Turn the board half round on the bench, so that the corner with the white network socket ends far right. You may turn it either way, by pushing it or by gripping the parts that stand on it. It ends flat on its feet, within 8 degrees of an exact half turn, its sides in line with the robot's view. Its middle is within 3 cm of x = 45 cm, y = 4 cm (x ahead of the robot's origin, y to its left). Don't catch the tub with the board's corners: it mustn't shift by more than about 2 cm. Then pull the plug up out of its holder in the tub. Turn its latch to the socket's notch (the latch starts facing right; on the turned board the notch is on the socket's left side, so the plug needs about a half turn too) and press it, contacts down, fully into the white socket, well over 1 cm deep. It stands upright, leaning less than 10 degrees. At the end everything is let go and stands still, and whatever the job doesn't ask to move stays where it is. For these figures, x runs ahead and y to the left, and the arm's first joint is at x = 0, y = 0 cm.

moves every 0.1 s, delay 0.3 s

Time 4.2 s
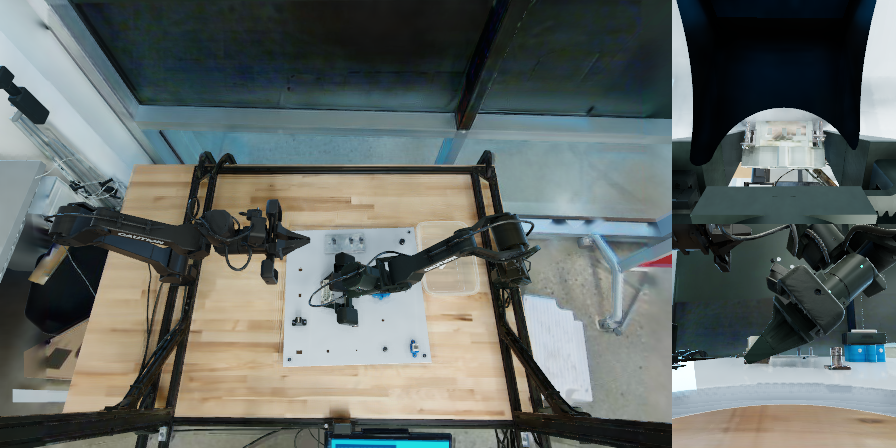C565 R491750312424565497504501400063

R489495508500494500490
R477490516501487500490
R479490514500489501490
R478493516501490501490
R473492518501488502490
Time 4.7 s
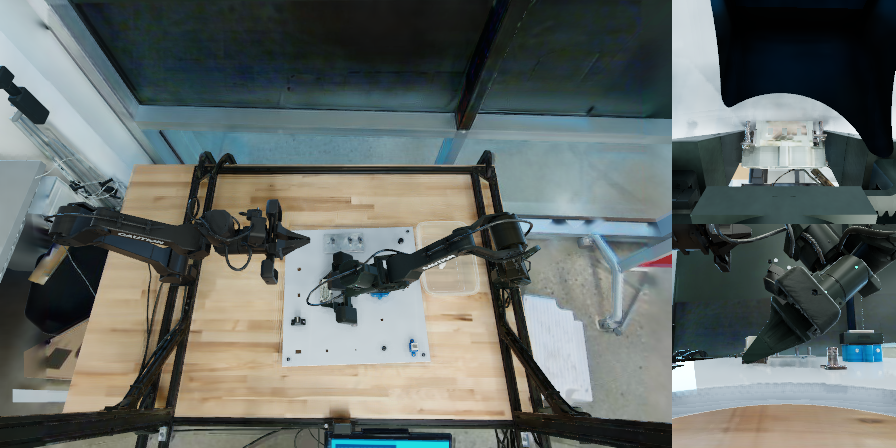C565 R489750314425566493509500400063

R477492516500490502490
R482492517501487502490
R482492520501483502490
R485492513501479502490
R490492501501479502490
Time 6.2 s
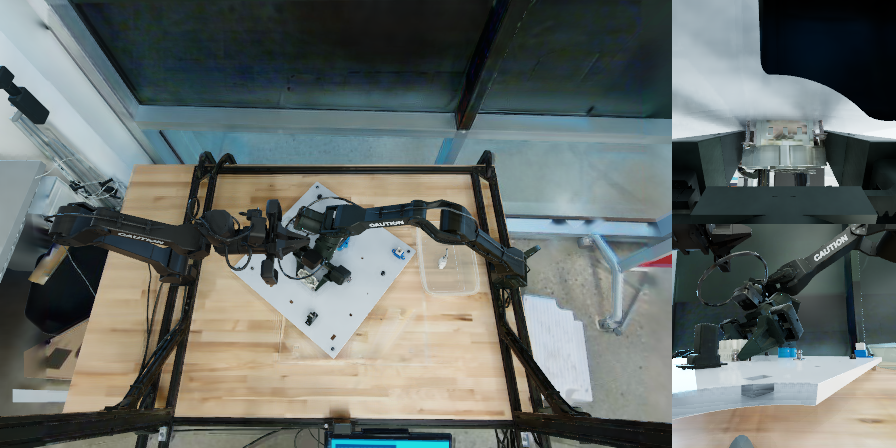C565 R480750319460568438583499445063

R529492491499479502490
R531493490499479502490
R527496490499479502490
R522497492500480502490
R511498495500488502490
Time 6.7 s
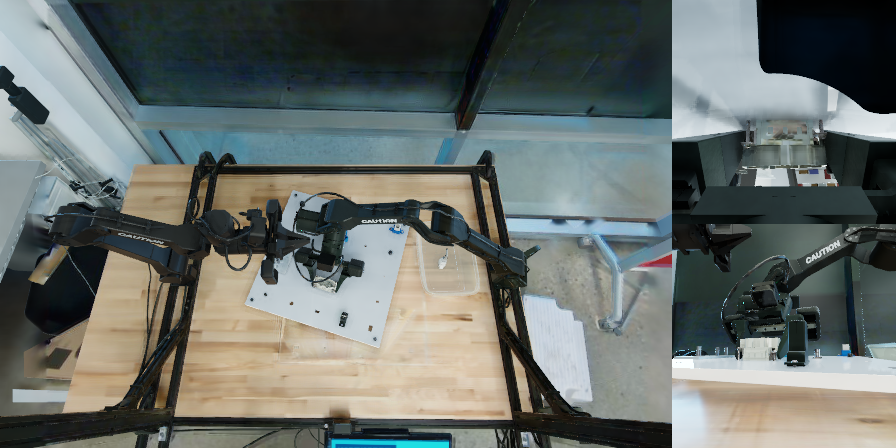C565 R493750315486567427598498479063

R502499498499496502490
R497498499499500502518
R498497499499500502518
R499497499499500501515
hold
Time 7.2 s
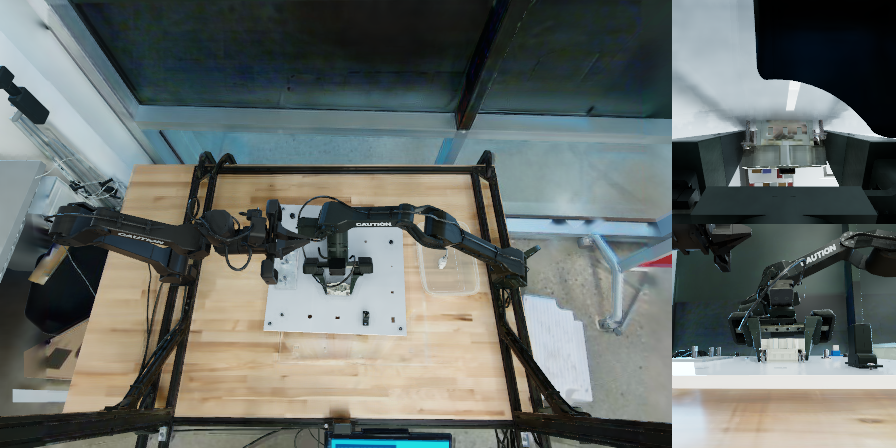C565 R501750312502566425600498501063

hold
hold
hold
R501488503500508500500
R503476507500517500500
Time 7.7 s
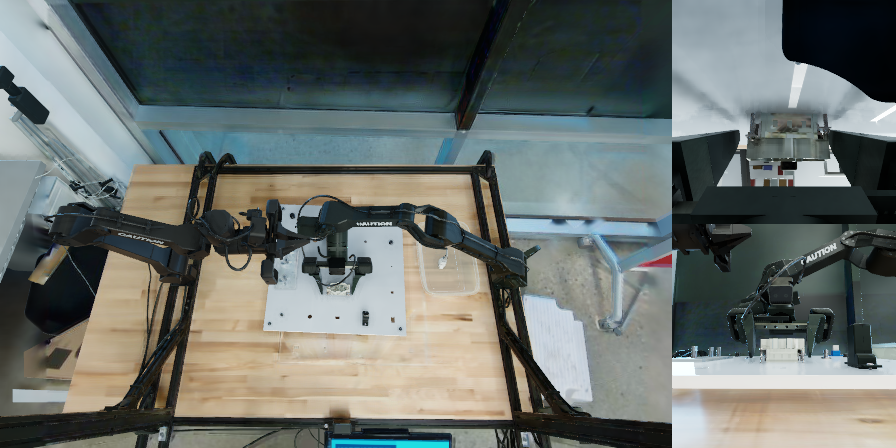C565 R500749312501565424600500501079

R502477506500521500500
R502484504500521499500
R502491502500520499500
R501493502500521500500
R500497501500521499496
R500500499499521499500
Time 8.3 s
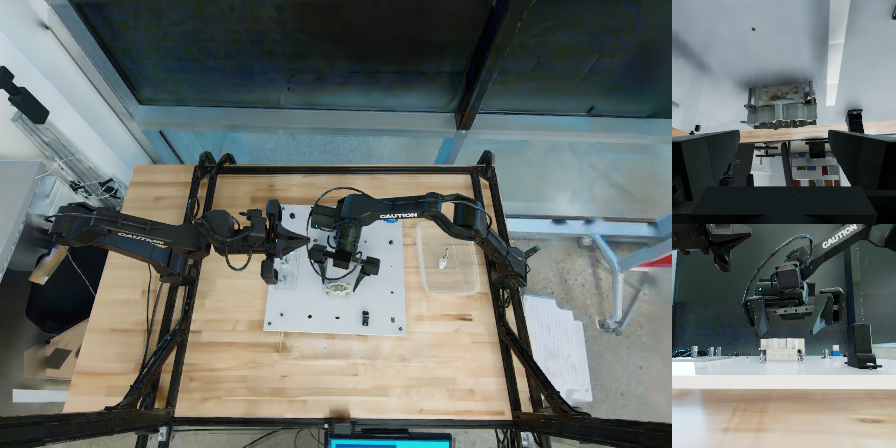C565 R501740314480566428596500473079

R499501499499520499494
R499501500500521499500
R499500500500521500494
R500500500500521500500
R499500500500521499495
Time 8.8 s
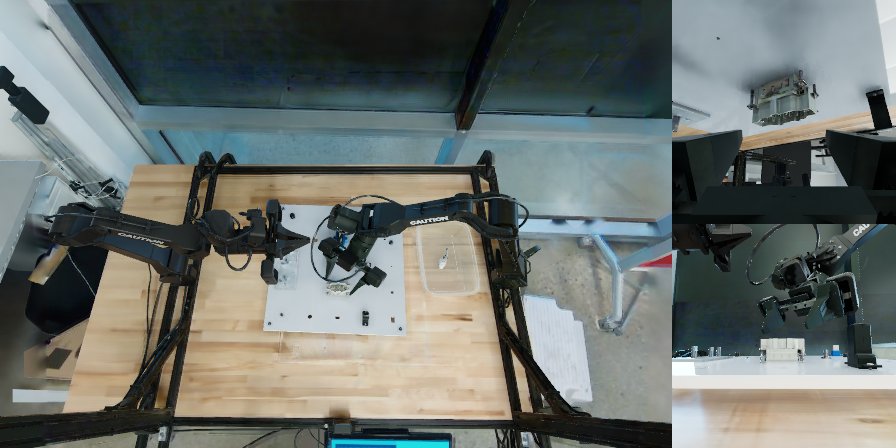C565 R501739315456567440580499440074

R499500500500521499500
R499500500500521499494
R500500500499521500500
R500500501499521500494
R500501500500520499500
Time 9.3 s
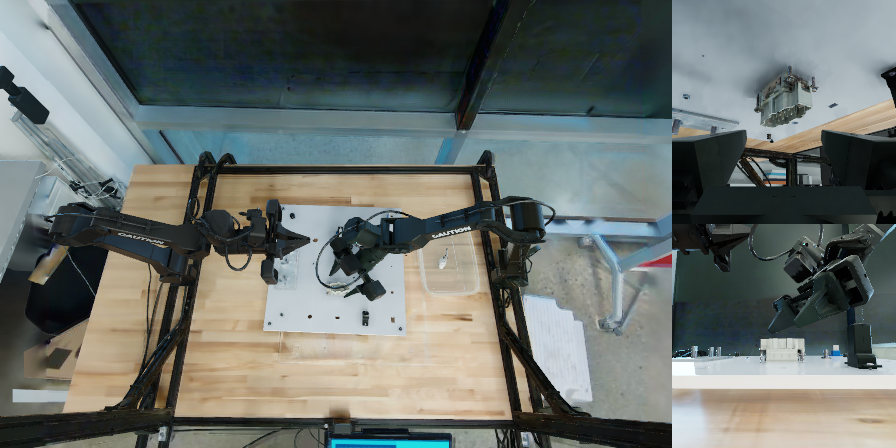C565 R501739315438568461553500415066

R500501500500521499495
R500500500500521499500
R501501501499521499495
R501500501500521500500
R500500500500513500500
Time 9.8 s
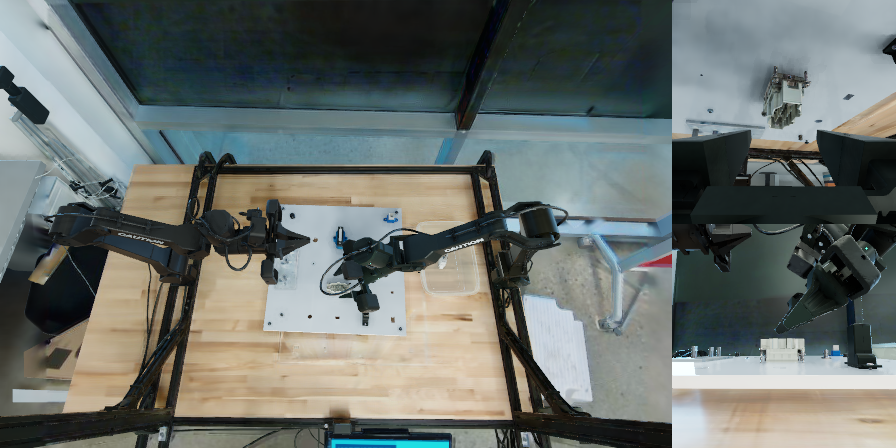C565 R501739315428569488516501401057

R500500500500504500500
hold
hold
hold
hold
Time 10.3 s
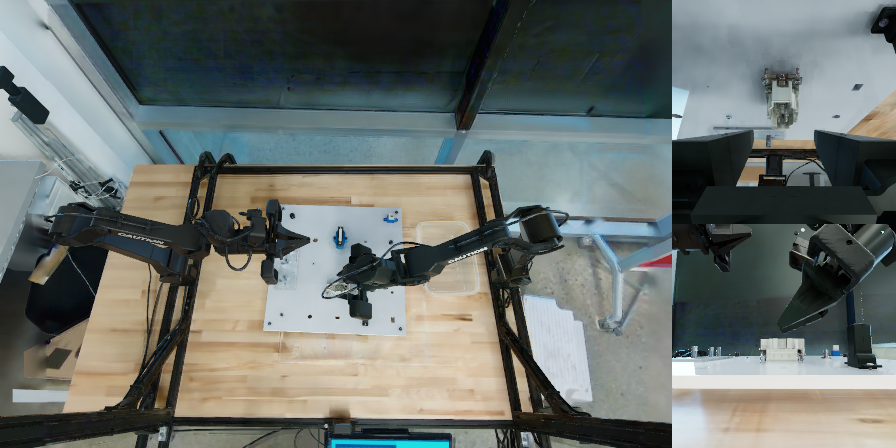C565 R501739315427569502498501400054

R496510501
R492520501
R490526501
R491525501500501500500
R495515500
R498506500
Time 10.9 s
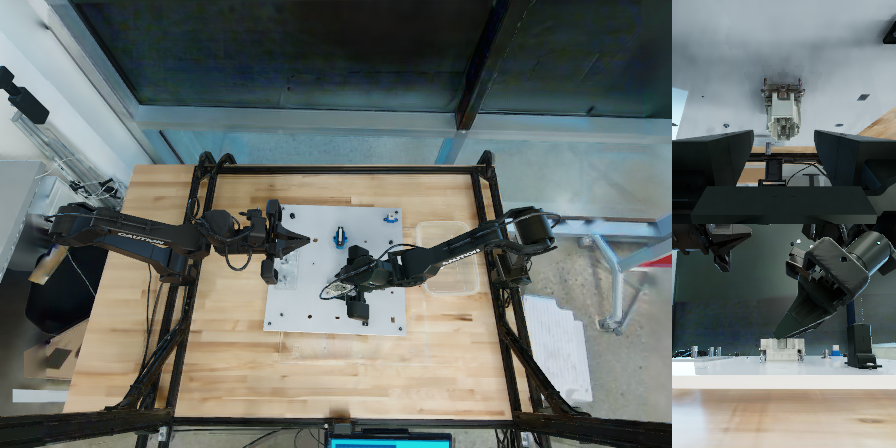C565 R499745315427569502498501400054

R500501501500500500490
R500501501500500500490
R500501500500500500494
hold
hold
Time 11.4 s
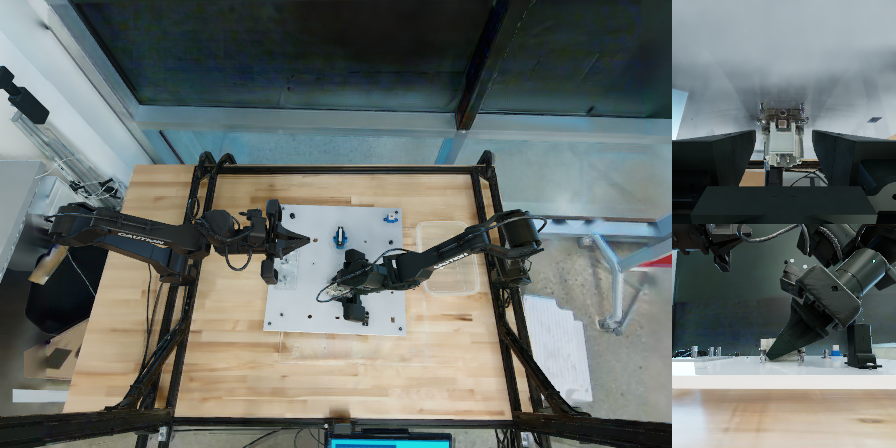C565 R498749315427569502498501400047

hold
R500500500500500500460
R500500500500500500460
R500500500499500500469
R500500500500500500470
R500500500500500500470
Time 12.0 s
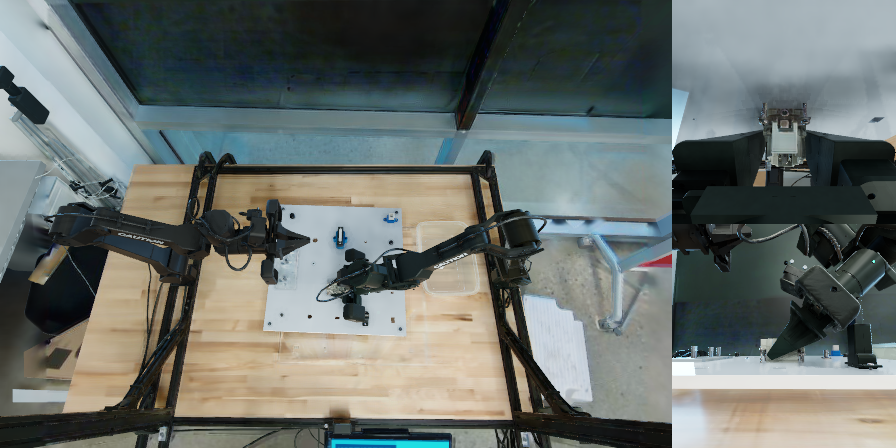C565 R498749316427569503498501400031

hold
R502497497500492500490
R503493494500484500490
R504493490500480500490
R505495487501479501490
R501494486501479502490
R498494486500479502490
R495494485500479501490
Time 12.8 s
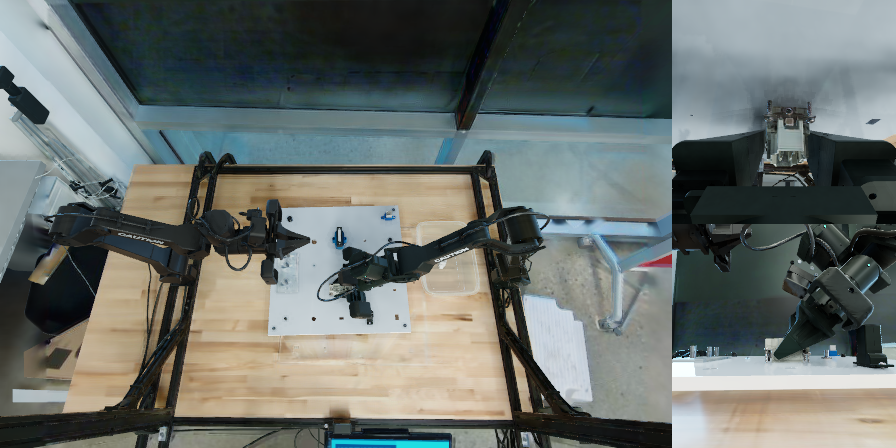C565 R500749314430570489516501401032

R494494486500479501490
R495494487500480502490
R497493488500480502490
R500494489500479502490
R502494490501479502490
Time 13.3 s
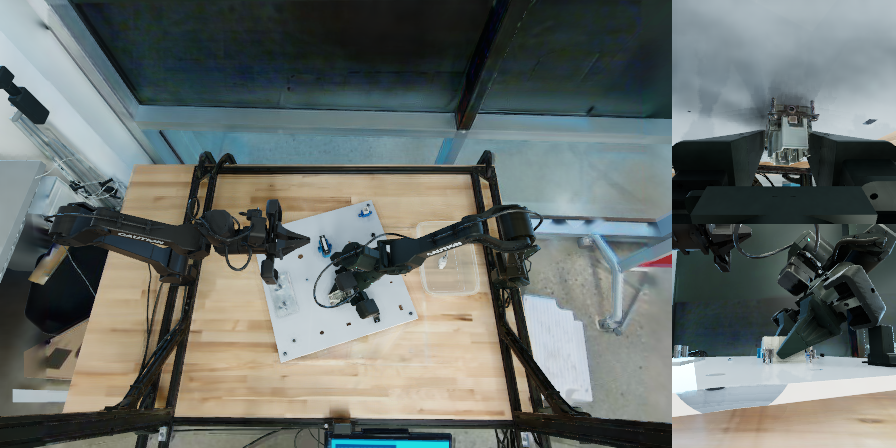C565 R499749308438571466548500412033

R505494496500480502490
R508494500500480502490
R509494504500479502490
R509493506500479502490
R510493507500480502490
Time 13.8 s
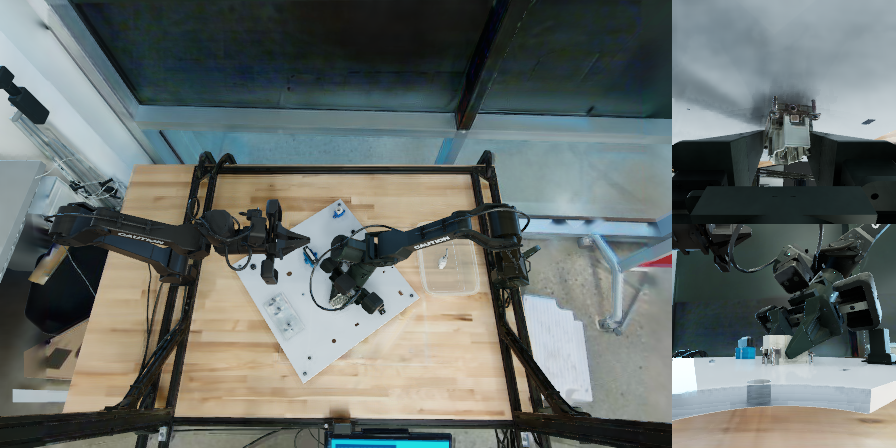C565 R500749305453571447575500434034

R512493507500480502490
R514493508500480502490
R516493508499480502490
R519494507499480502490
R520493505499480502490
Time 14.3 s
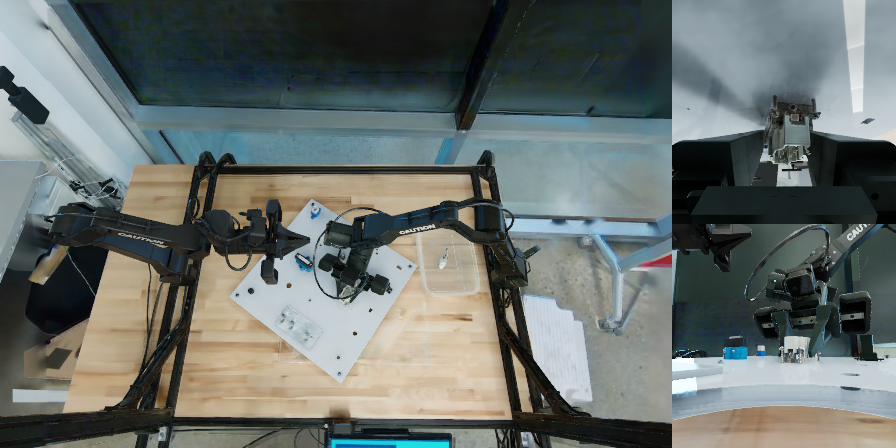C565 R506749309475571434593499463034

R525495504500480502490
R529496504500481502490
R530498504499481502490
R530500504499480501490
R517500501499488501490
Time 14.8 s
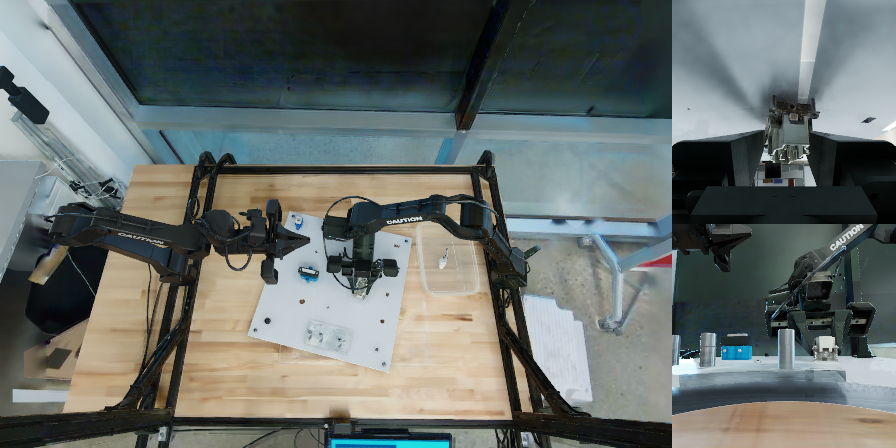C565 R517748312499571429600499497034

R504502499499496501490
R498501498499501501522
R499499500500500501523
R499499500500500500520
hold
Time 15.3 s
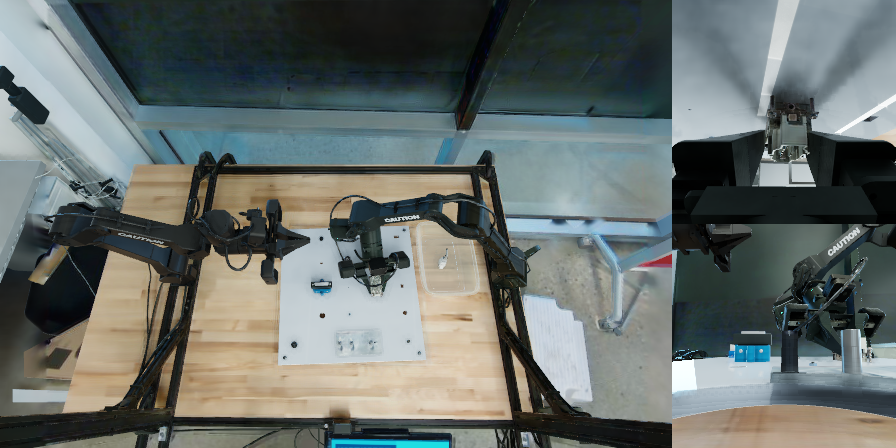C565 R527748313513569429598500519033

hold
hold
hold
R501489502504506497500
R501478504507512493500
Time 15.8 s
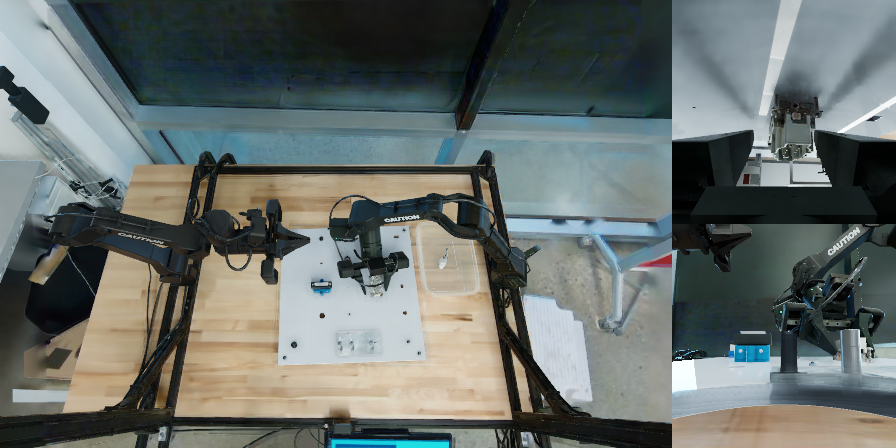C565 R526748313513569429598501518054

R505472506509516491500
R508473508509517490500
R506484505506510494500
R502494502502503498500
hold
hold
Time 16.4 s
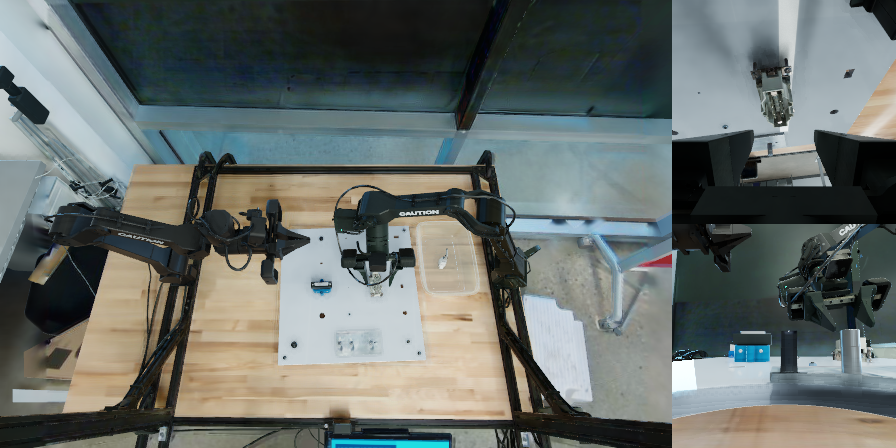C565 R528738315507576436599488497054

hold
hold
R504499503504507496500
R508498505507513493500
R510497508509516491500
R509497508509516491500
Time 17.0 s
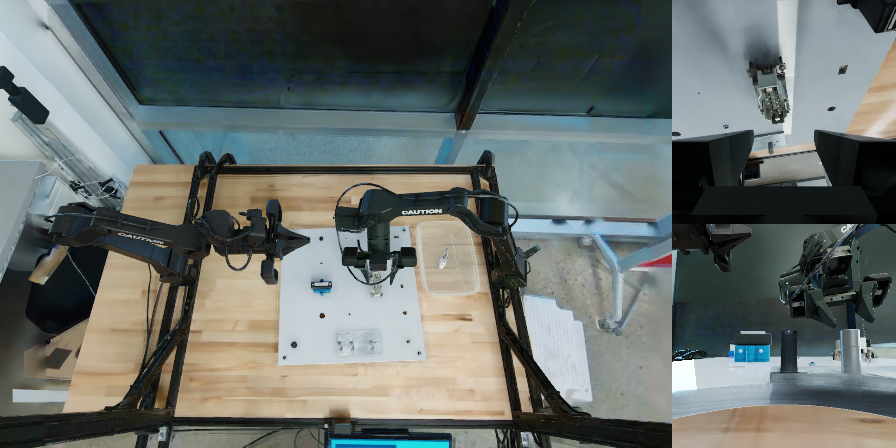C565 R528737316507577437599487495054

R510496508509516491495
R510497507509516491495
R510497507509515491500
R510497508509516491500
R510497508509516490500
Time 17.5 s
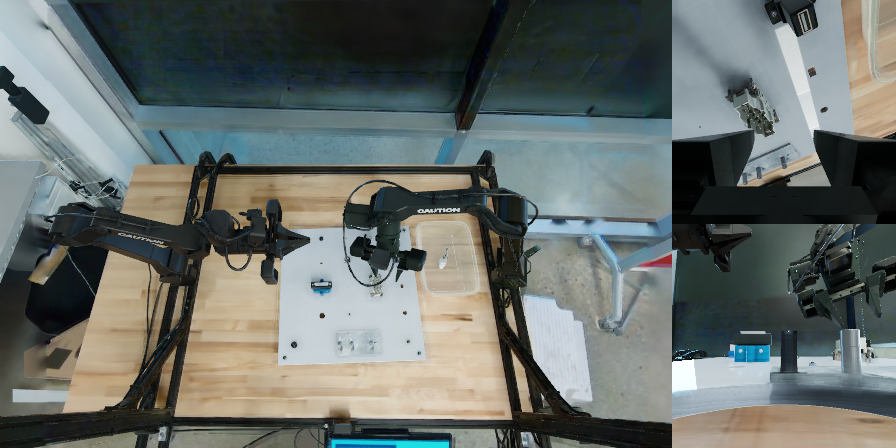C565 R533735320504585448591475466051

R510496508509516491500
R511496507509516491500
R511496507509516491500
R511497508509516490495
R511496508509515491495
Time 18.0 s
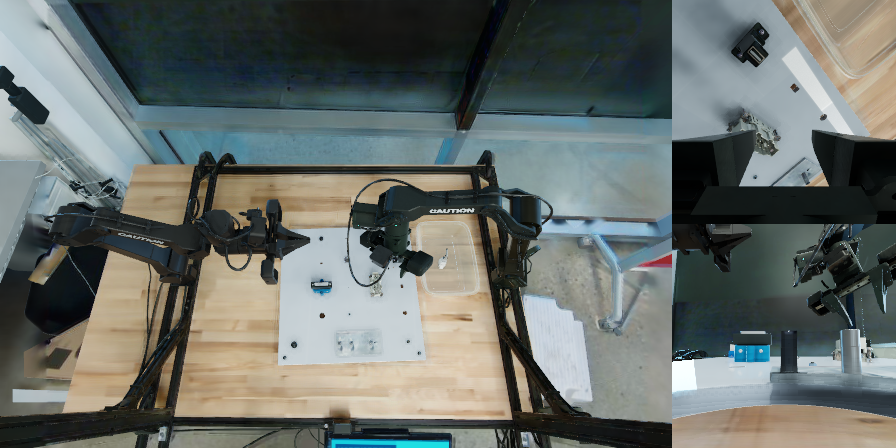C565 R538733324506592461573470439050

R511497508509515491500
R512498508509516491500
R516499509509516491500
R519501511509516491500
R521502511509516491500
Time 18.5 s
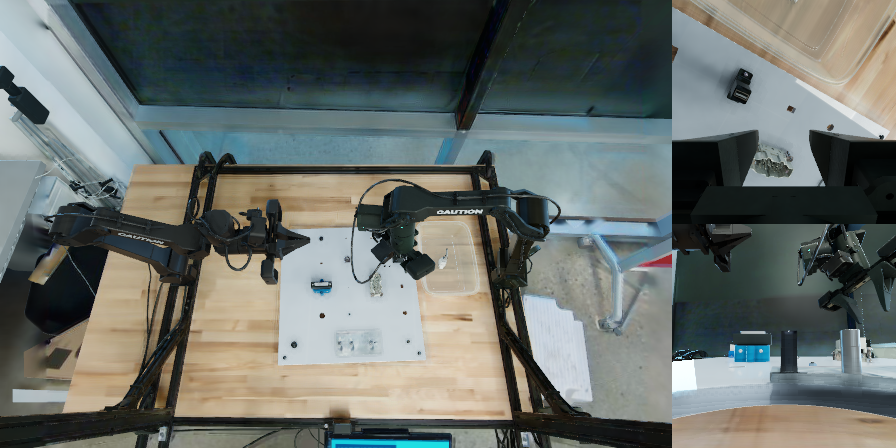C565 R544732328512596475549472417045

R522502511509516491500
R522502511509516491500
R522502511509516490500
R520502510509515491500
R516501508508512493500
